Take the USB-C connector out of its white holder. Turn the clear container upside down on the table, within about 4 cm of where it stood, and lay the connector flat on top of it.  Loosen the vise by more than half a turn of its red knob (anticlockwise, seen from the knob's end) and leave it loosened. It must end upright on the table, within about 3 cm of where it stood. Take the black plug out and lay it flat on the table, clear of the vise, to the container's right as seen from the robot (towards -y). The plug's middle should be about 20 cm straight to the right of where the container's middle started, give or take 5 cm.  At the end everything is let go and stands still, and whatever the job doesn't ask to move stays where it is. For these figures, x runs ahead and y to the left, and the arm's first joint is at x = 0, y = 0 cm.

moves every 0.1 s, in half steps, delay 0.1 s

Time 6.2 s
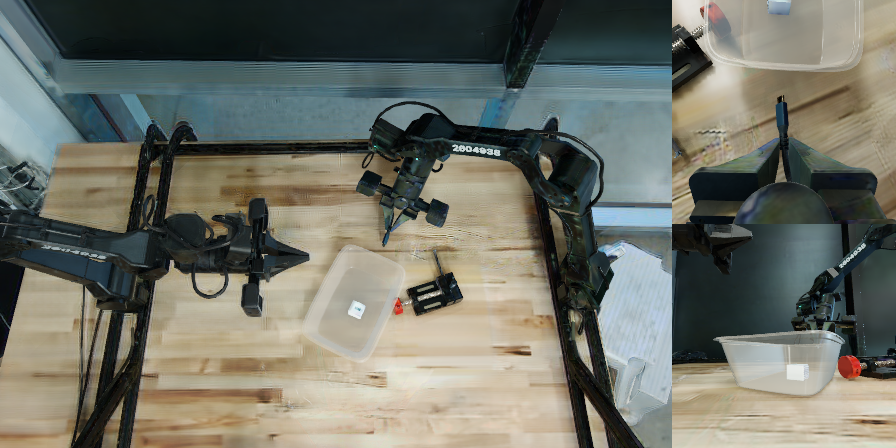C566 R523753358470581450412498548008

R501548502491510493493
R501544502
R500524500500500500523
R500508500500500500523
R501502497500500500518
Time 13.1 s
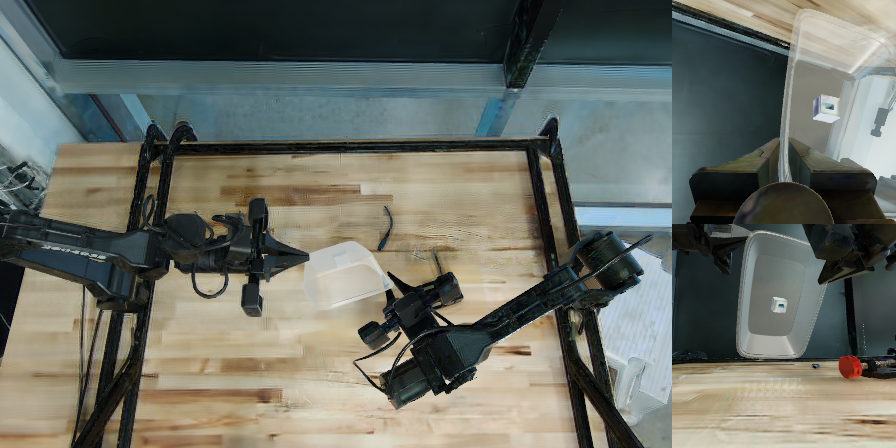C566 R516723321455521587416521451007

R495528498505498502494
R497530499
R498518501
R499506498
hold
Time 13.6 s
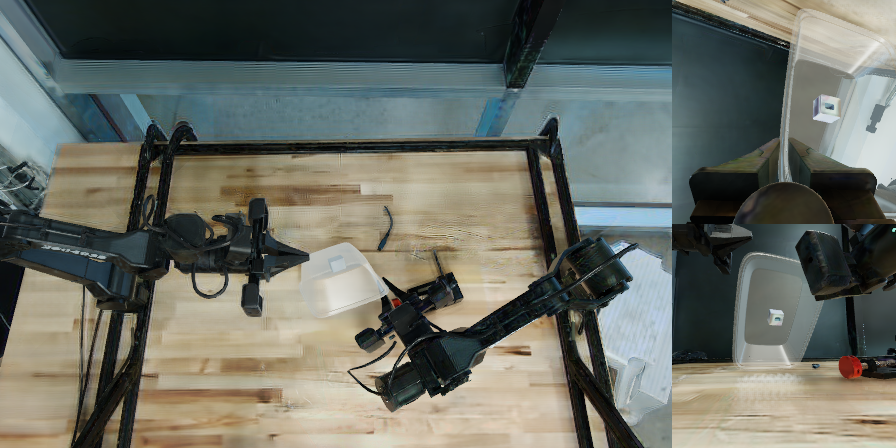C566 R515728321454519587416522451007

hold
hold
hold
R500498500500500500539
R500500500500500500539
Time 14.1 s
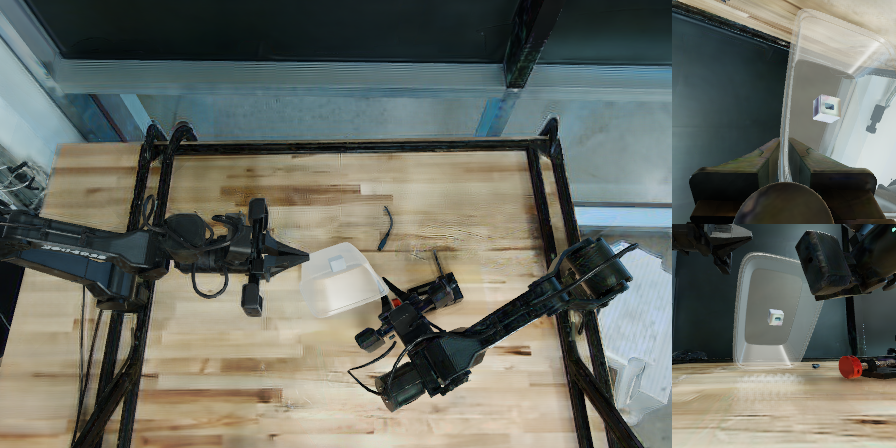C566 R515728321454519587416522451014

R500500500500500500531
R500500500500500500511
hold
hold
hold
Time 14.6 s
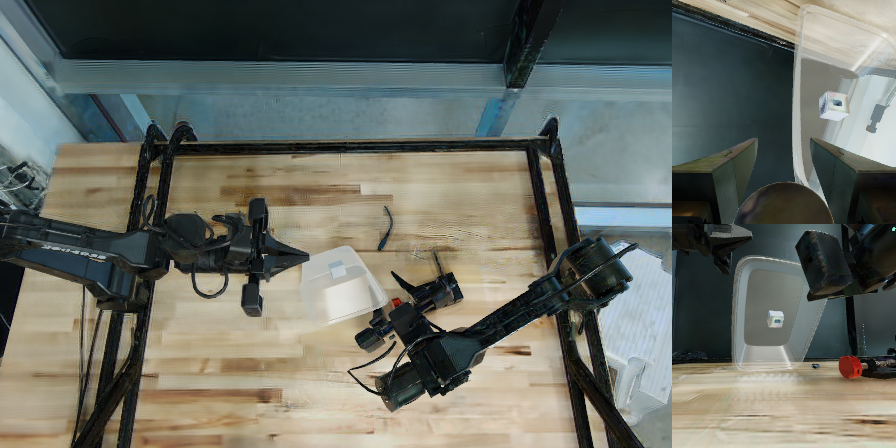C566 R515728321454518587416522451045

hold
R503516492496500501500
R506532481493500503500
R506542476491500504500
R505542474489500504500
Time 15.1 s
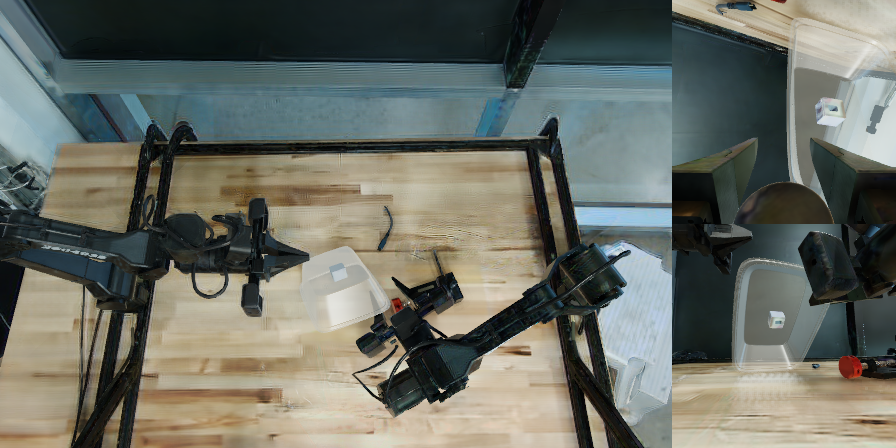C566 R517733318454521586415519450045

R505544474489500504500
R507542474488500502500
R507542474490500502500
R507542474491500504500
R507542474489498504500
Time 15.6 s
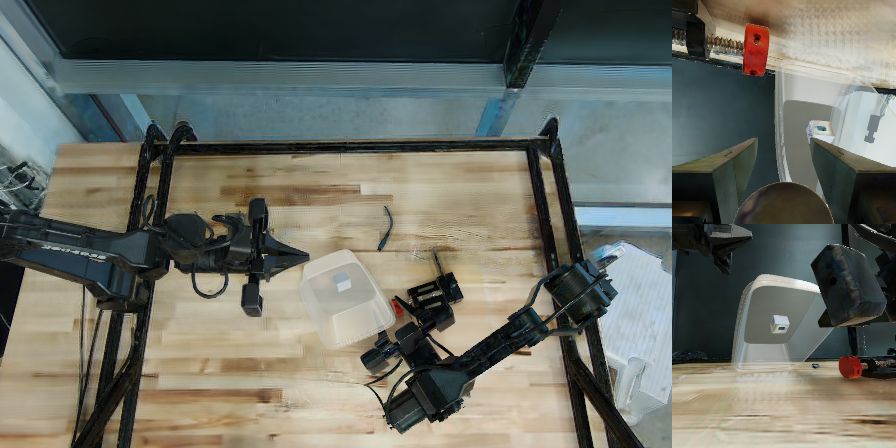C566 R518743313454527584415512449045

R506540472486496503500
R506540470485494501500
R506540470486494503500
R509542473484496504500
R511542472484498504500
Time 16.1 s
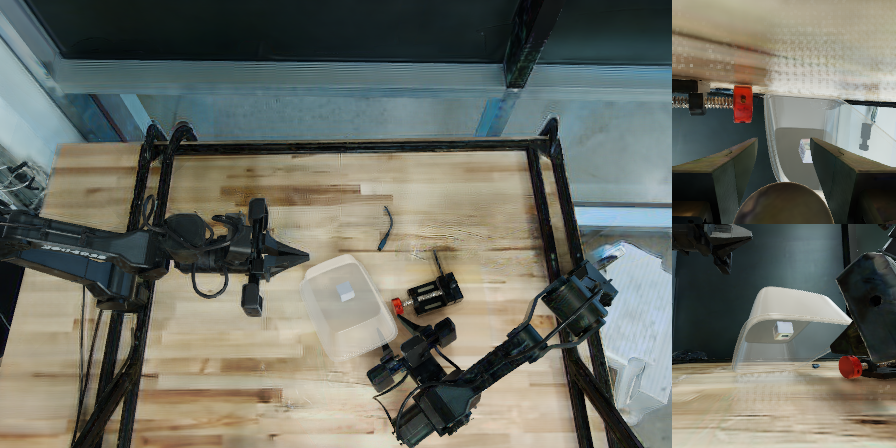C566 R520752306450535579416504445045

R514536469483498500500
R517530466484496497500
R521518464488494496500
R523510464492494495500
R523502465493494494500
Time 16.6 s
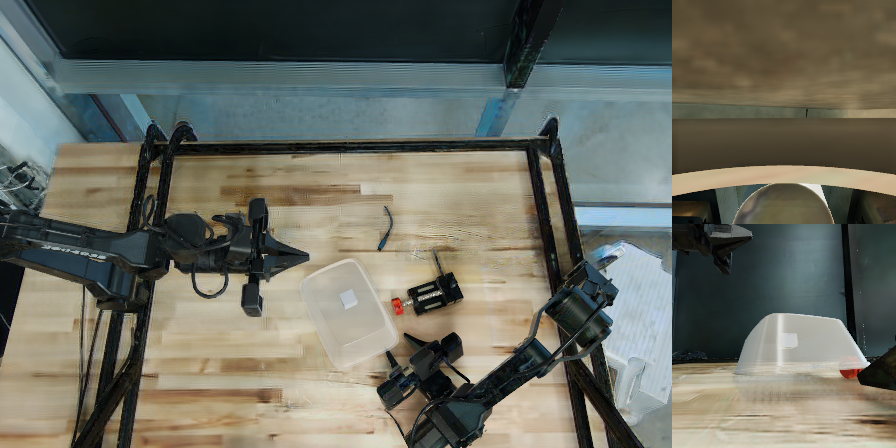C566 R524759298448545573418498443045

R523498465494494496500
R514498480
R503498492
hold
hold
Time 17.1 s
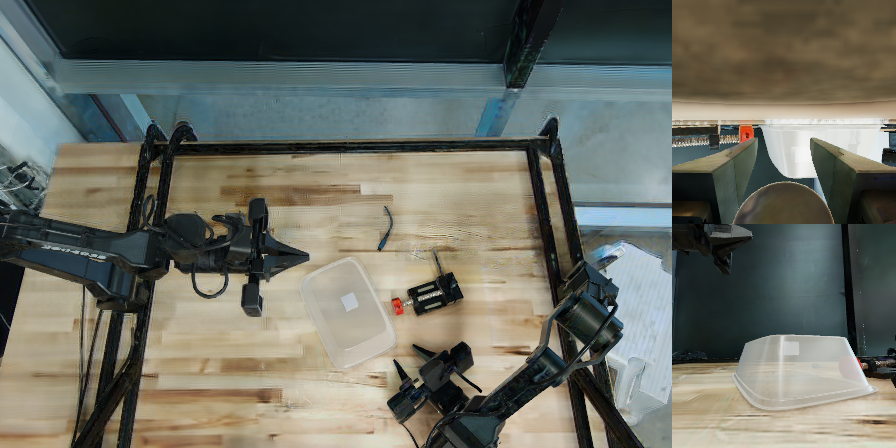C566 R528759293447548570419498441045

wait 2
R510488488499496498500
R520478475499490498500
R522466479500470496500
R518460491503452490500
R511454517504432488500
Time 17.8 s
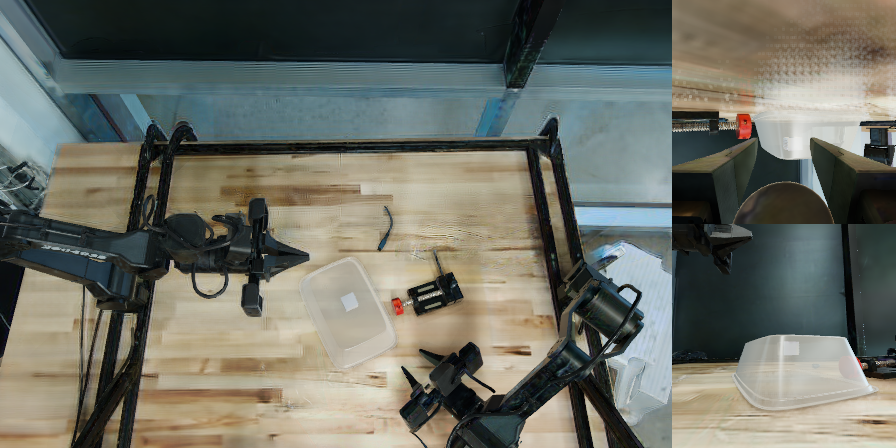C566 R532753290437551559432501426045

R506448534506422487500
R500450558508418488495
R495452566506418487495
R491460578506416487494
R490466587506416487500
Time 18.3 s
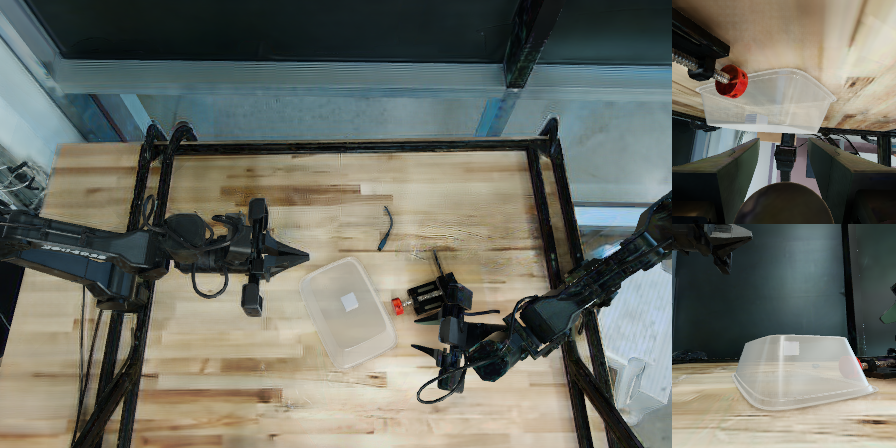C566 R531741303421561507496506400040

R490482598508414486495
R487492608508414486500
R486506616507420485500
R485516619505426485500
R485534619504436488500
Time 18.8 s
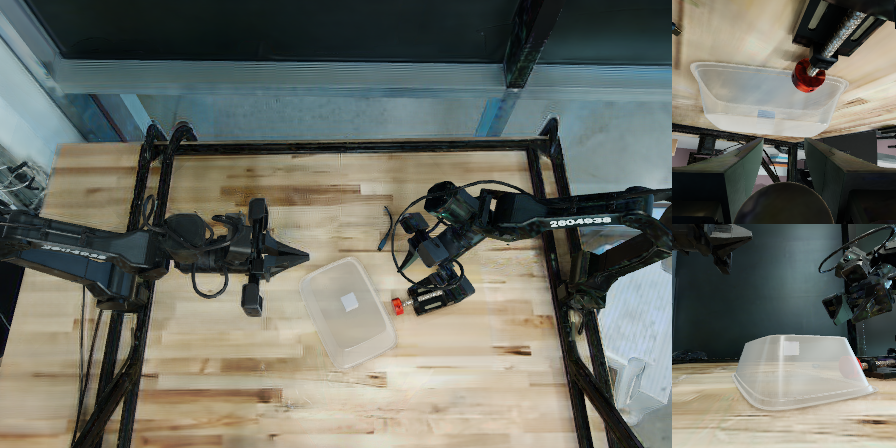C566 R528739328439569461557504418035

R485546617502442489500
R485554606503454490500
R486560599501464491500
R488554575502476493500
R493542556500482496500
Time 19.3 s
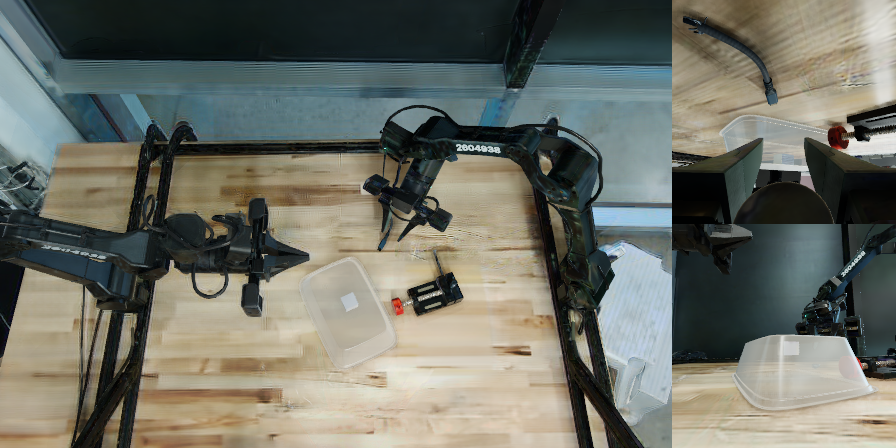C566 R524751355465573441585499448035

R498522524499492496500
R498508507
hold
hold
hold
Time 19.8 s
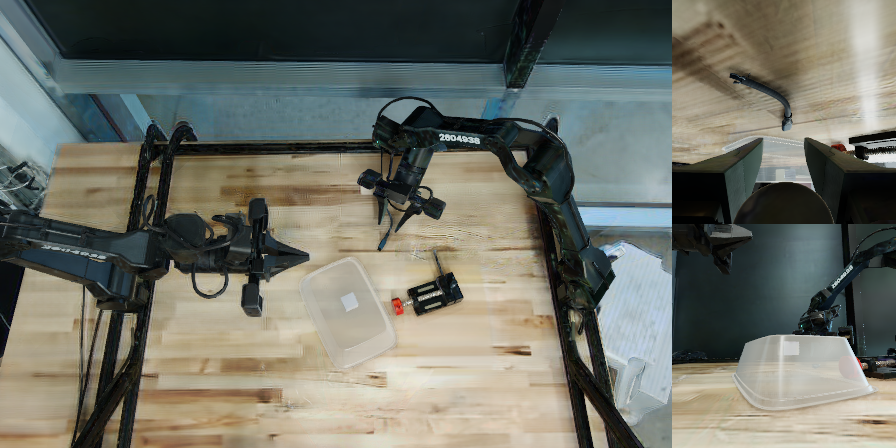C566 R523756360469573439588498453035

hold
R494514489500502500500
R489528476500506500500
R486532473
R485528478
R491514486
R498506494
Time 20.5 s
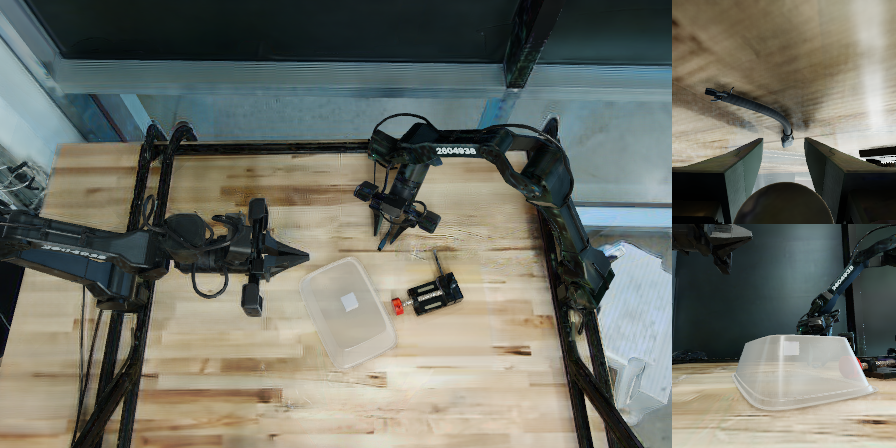C566 R521762355468573440587498451035

hold
hold
hold
R500500500501500502465
R500500500500500500465
R500500500500500500478
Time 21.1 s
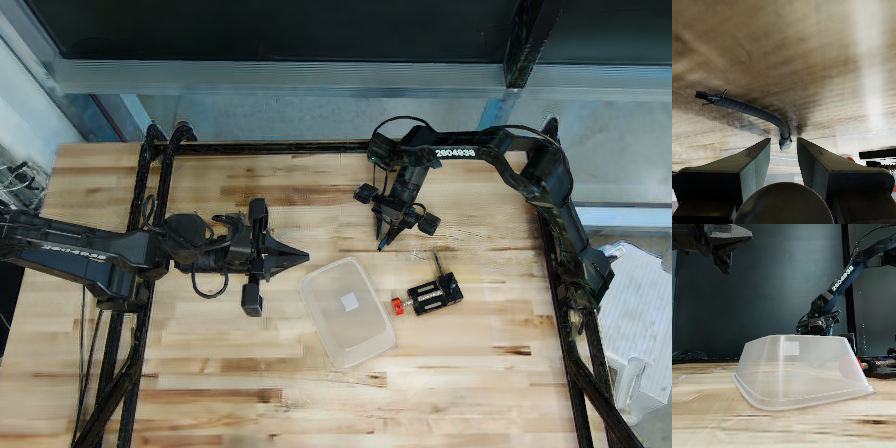C566 R521762355468573440587498451010

R500500500500500500491
R500500500500500500491
R500500500500500500491
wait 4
R502478499
R500456496
R489438470502498499491
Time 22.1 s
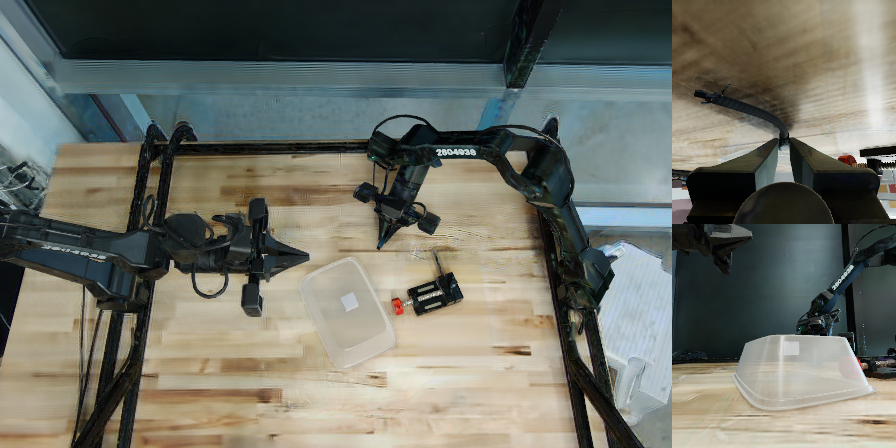C566 R521760355468573440587498451010

R478432446
R468436420502496499491
R463442407
R459450398503496501491
R458456394
